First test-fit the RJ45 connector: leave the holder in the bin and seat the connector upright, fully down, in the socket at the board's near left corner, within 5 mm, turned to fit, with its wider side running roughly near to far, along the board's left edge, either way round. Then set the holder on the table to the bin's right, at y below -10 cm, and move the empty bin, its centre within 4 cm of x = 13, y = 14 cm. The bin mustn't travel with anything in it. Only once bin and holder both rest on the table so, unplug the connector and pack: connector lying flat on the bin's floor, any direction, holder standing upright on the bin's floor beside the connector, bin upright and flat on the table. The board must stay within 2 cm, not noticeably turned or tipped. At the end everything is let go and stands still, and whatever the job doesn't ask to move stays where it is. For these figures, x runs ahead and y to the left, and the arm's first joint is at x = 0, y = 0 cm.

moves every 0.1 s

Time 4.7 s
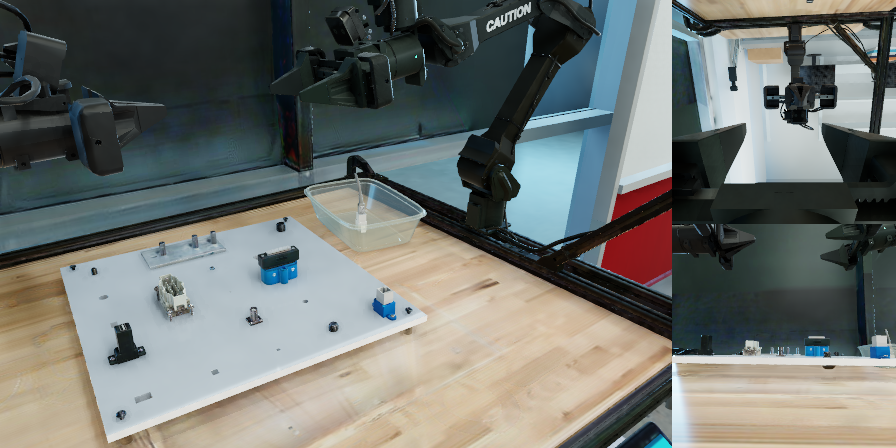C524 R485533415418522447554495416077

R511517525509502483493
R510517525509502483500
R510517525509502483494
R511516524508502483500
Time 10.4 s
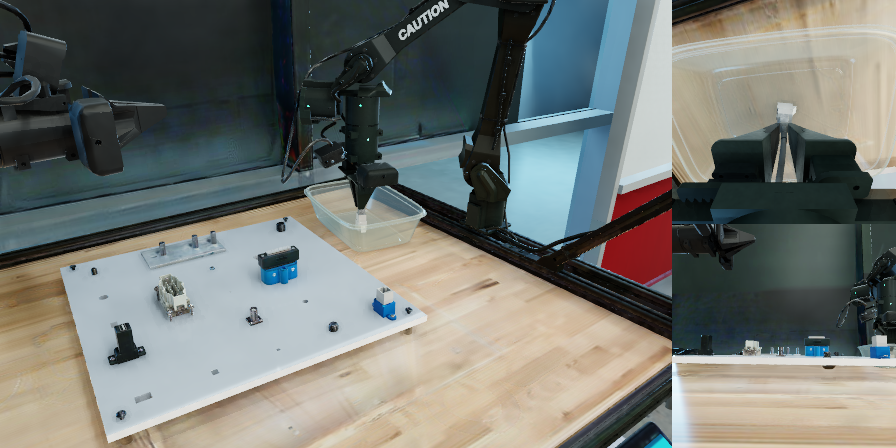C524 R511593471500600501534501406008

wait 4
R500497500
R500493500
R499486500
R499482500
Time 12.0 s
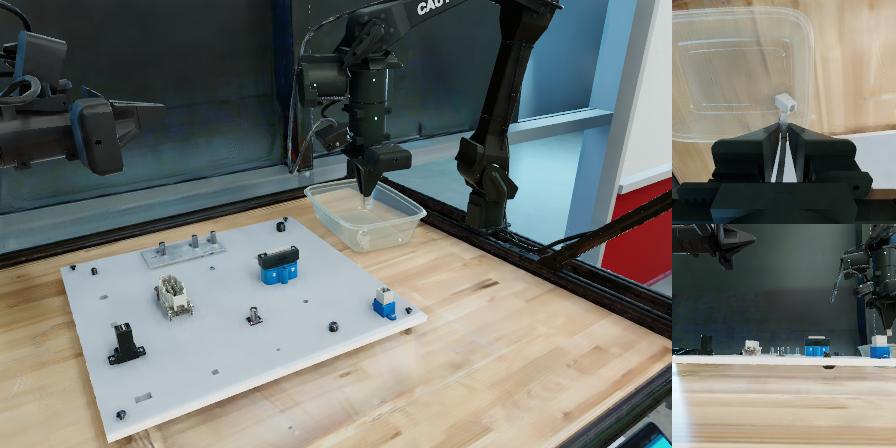C524 R512580449501600505540504408008

R502498464502497500493
R501498464502497500493
R501498464502498500493
R501498464502497500493
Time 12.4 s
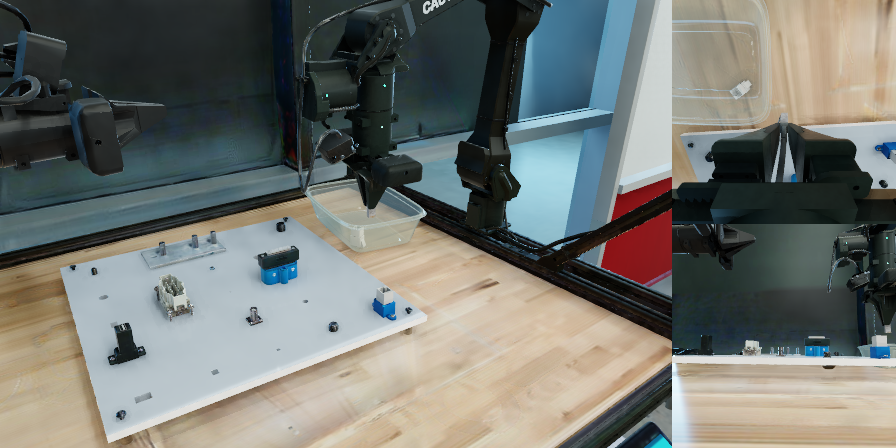C524 R513579434501600508544506410008

R502500464502497500493
R501499463502498500493
R501500464502498500493
R501500464502497500493
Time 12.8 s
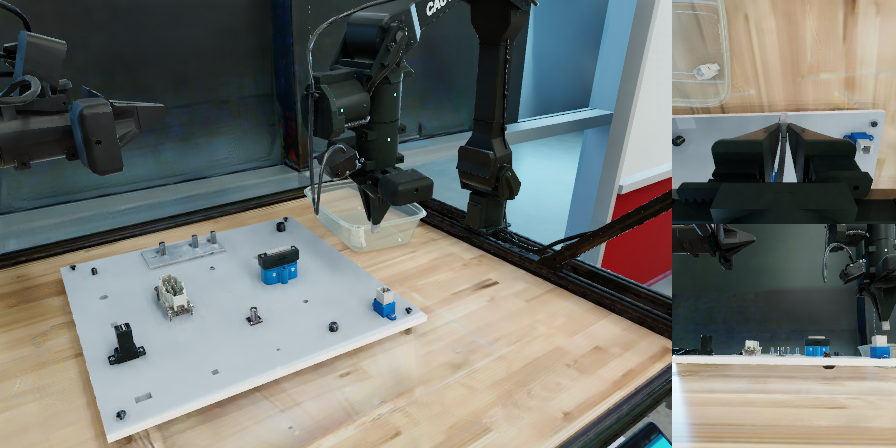C524 R514579420501599511547509412008

R501501464502497500493
R501501463502498500493
R501501463502498500493
R501500466502498500493
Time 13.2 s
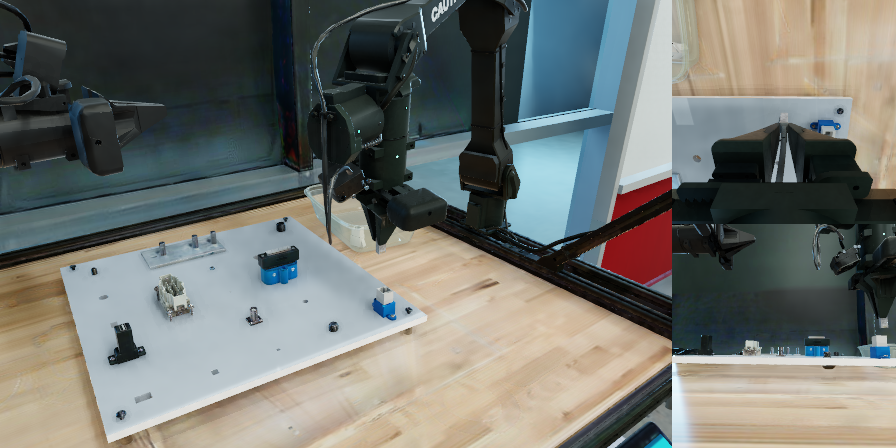C524 R515580405501599513550511414008

R500500479
R501501483500499500493
R500502482500499500493
R501502481
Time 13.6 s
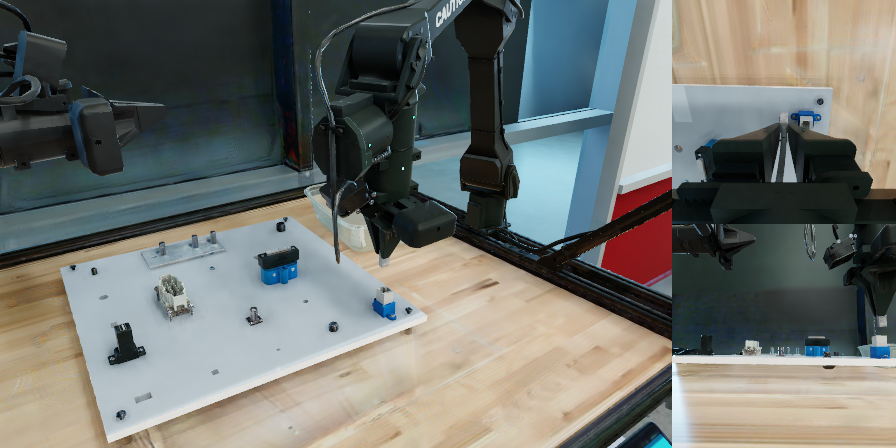C524 R516581397500599514552512416008

R500502486501499501493
R500502489
R500501491
R500502494
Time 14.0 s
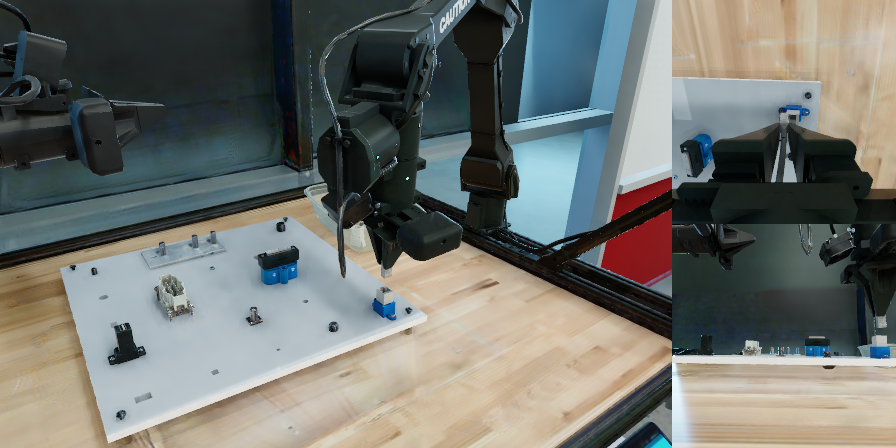C524 R516582393500599515553513416008

R500503495
R500504495
R500504495
R499503495
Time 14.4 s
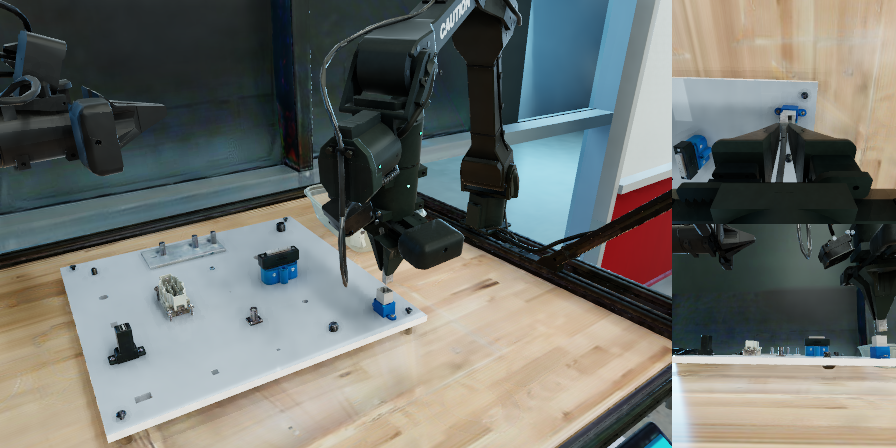C524 R516584392500599516553513416008

R499503496
R499501497
hold
hold
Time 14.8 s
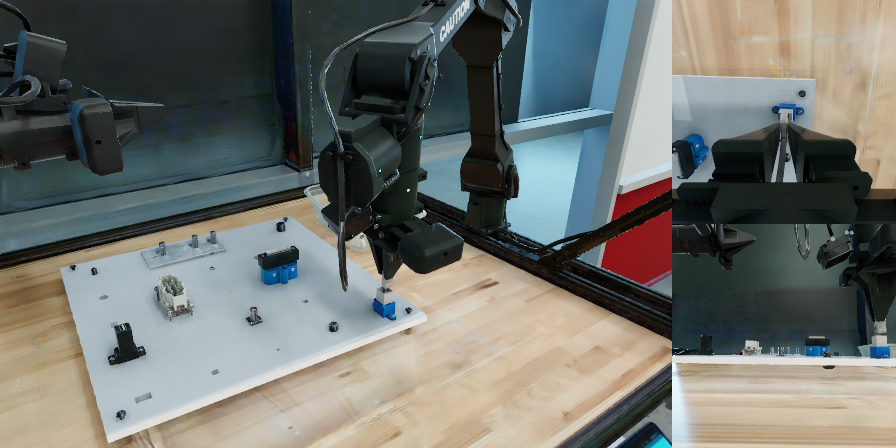C524 R516584391500599516553513416008

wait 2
R499500500
R499503501
R499505501
R500506501
R500505500
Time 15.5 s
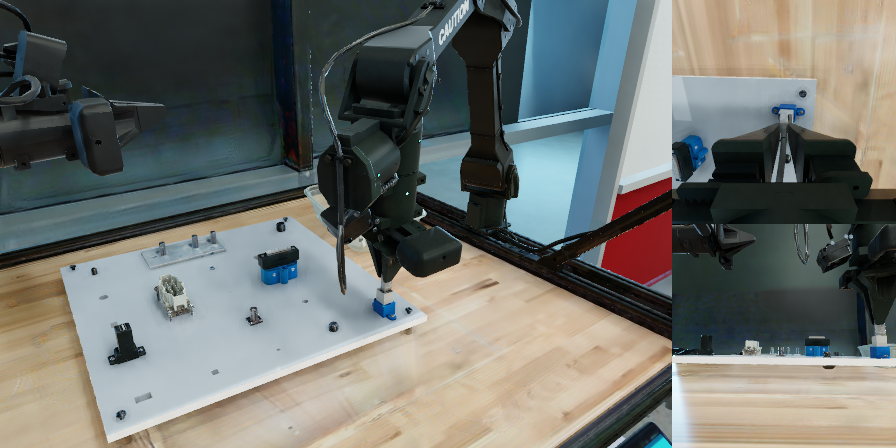C524 R516585391500599515552513416008

R500504499
R500502498
R500502497
R500502498
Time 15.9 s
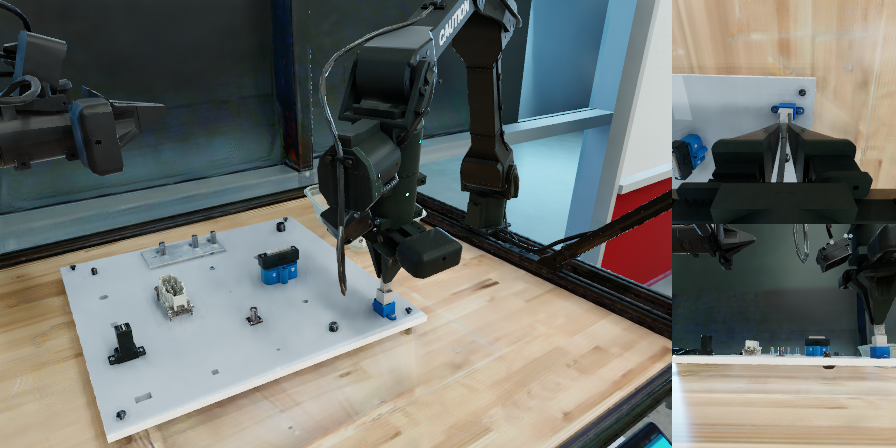C524 R516585391499599516552514416008

R500502497
R500502497
R501501497
R501502498497499499494
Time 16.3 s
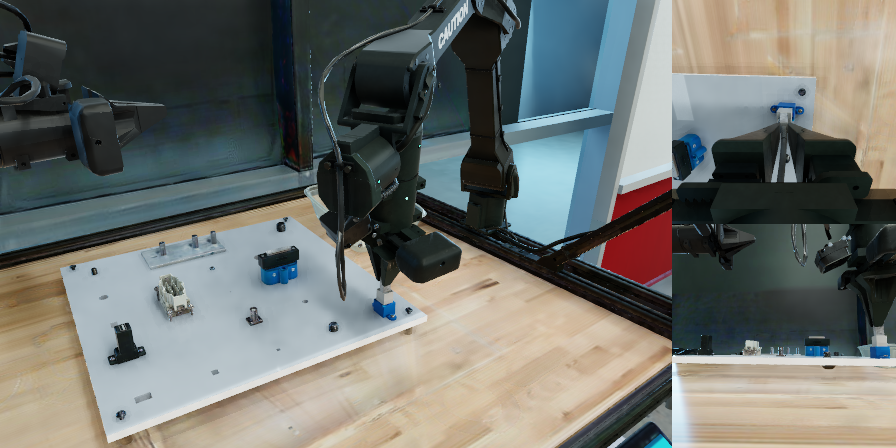C524 R516586390500599516552514416008

R501503499494499499494
R501504501492500499494
R500503501491500499494
R500502502491500499494
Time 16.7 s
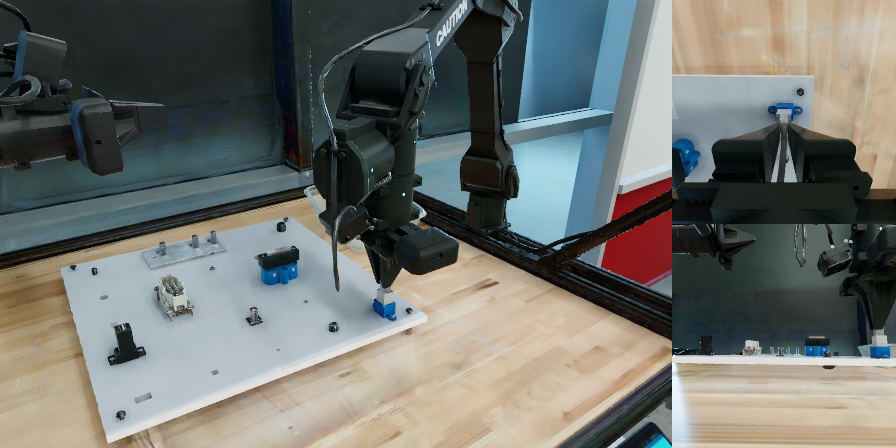C524 R516587391501600505552504415008

R501503503492499499494
R500504502494499499494
R500505502496500499494
R500504501
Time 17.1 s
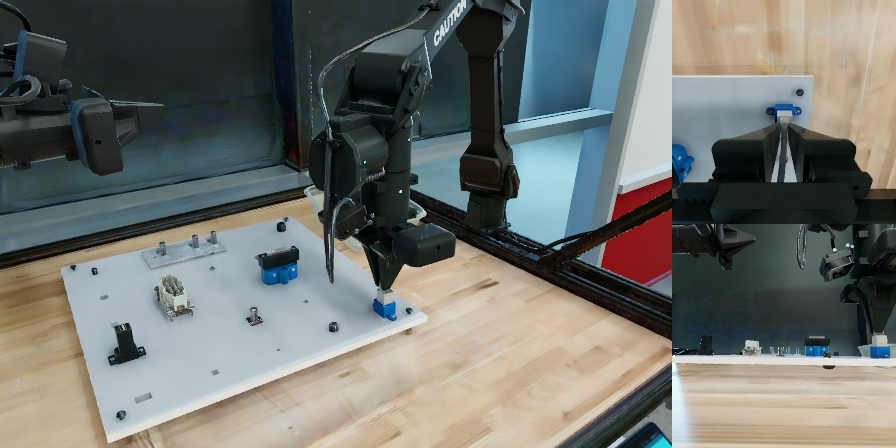C524 R516589391502600497552497415008

R501504501
R500503501
R500502500
R500502500
R500503501
R500500500
R500500500
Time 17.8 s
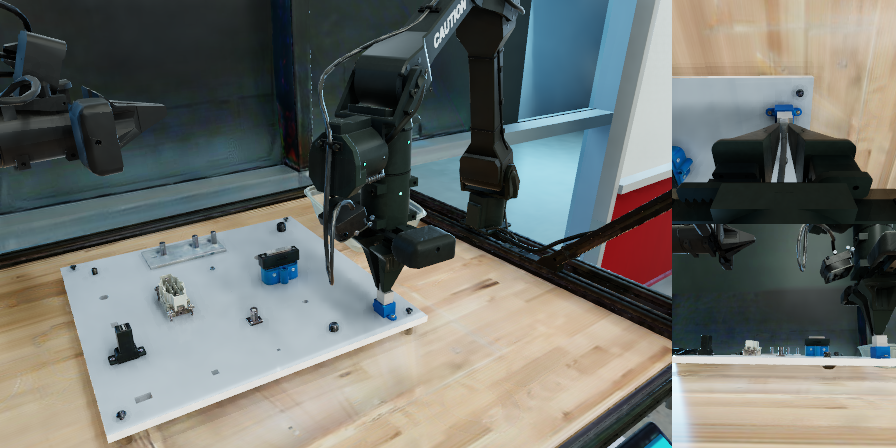C524 R516589391502600497552496415008

hold
hold
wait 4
R500501500500500500527
R500500500499500500527
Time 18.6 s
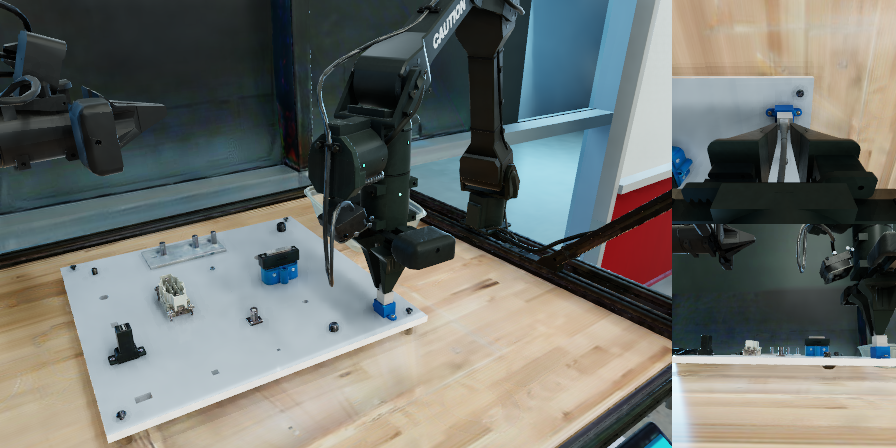C524 R516589391502600497552496415021

R504495503499500501521
R508489505
R516487513
R523488520
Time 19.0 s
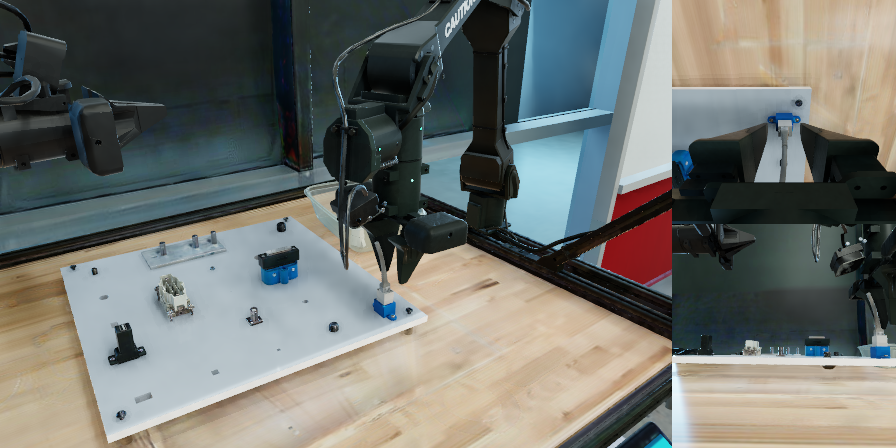C524 R520586395502600496553496415033

R517493515
R510495519500502500507
R508496529500502500507
R509496533500502500500
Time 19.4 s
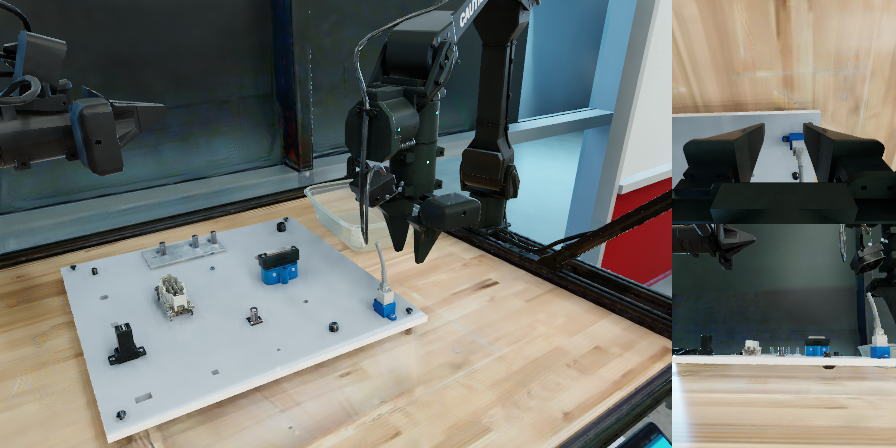C524 R525583404502600497551496414040

R502498533500503500500
R495500534501503500500
R491500535501503501500
R492500535500503501500
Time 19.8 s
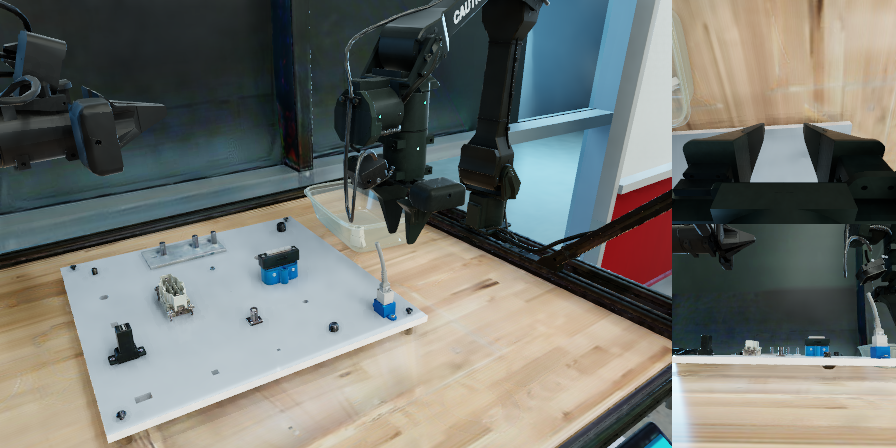C524 R523583418502600497547497412040

R492501536500503500500
R492501536501503500500
R492501535501503500500
R493500536500503501500
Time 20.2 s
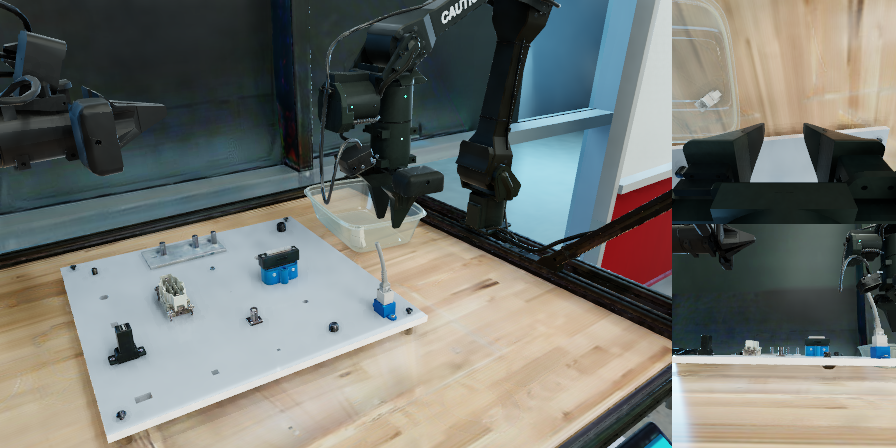C524 R520583432501600498543497410040

R493501536500503500500
R492501535501503500500
R492501536501503500500
R493501536501503501500
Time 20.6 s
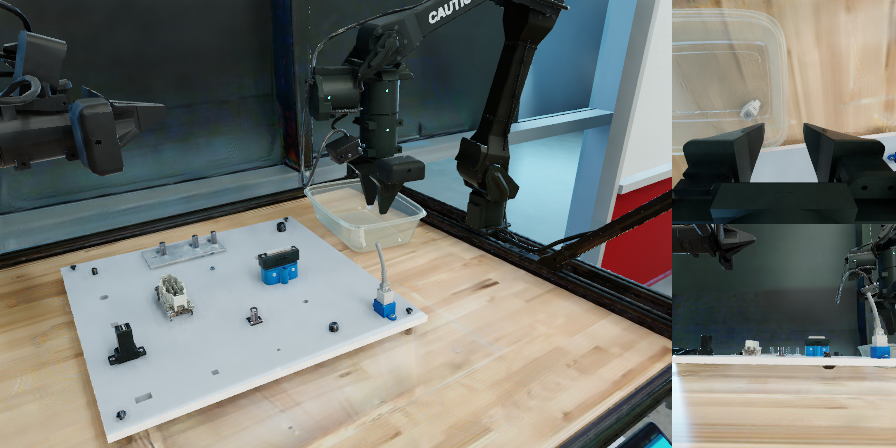C524 R516584446501600498539498408040

R493501536501503501500
R492500536501503500500
R492500533500503500500
R495500521
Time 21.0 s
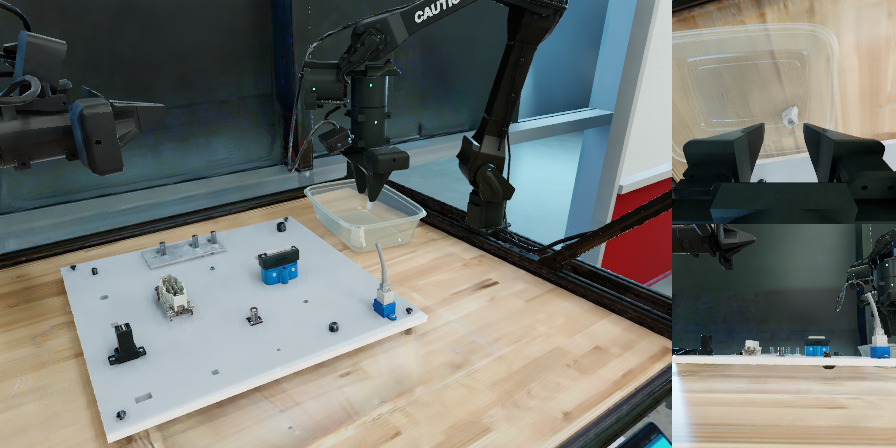C524 R513584460501600499536499407040

R497502517501501501500
R496503517
R497503518501502500500
R497502514
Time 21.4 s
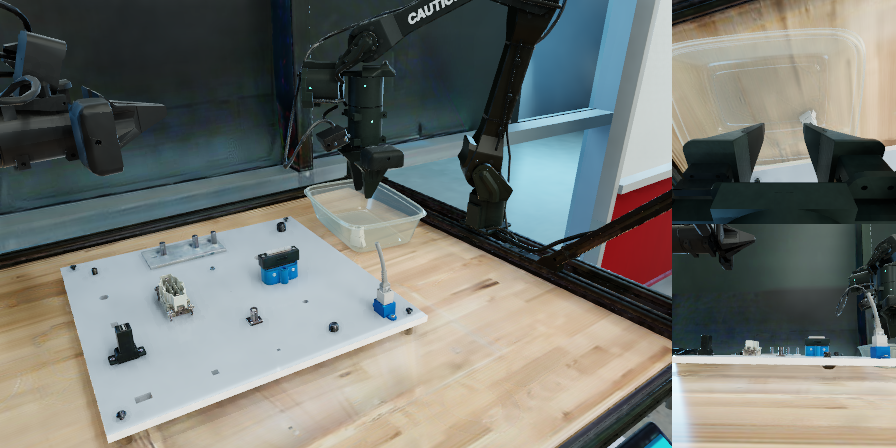C524 R512585466501600500534500406040

R498502511
R498502508
R499503505
R500504504
